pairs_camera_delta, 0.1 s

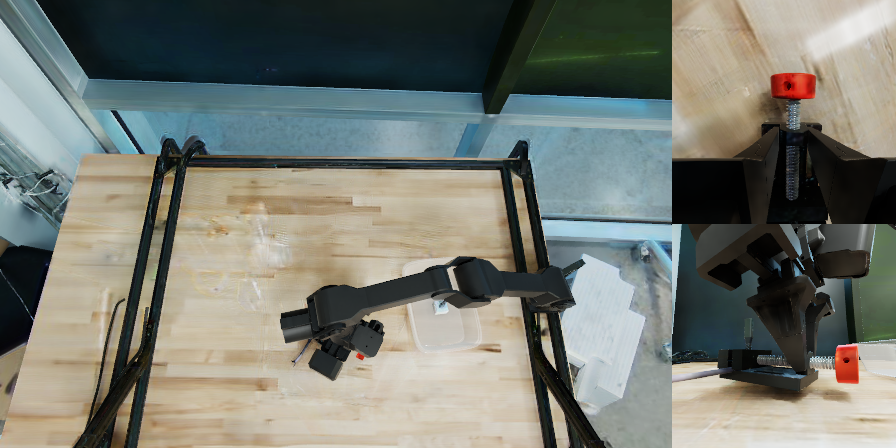R 22 257 1005, 13 49 86, -48 79 -38, 20. Camera 1056, 1 -42 -91

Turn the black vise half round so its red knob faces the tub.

position x=+3 y=-2 z=+0 rotation rx=+0.7 ry=-4.7 rz=-8.9 grip=-20
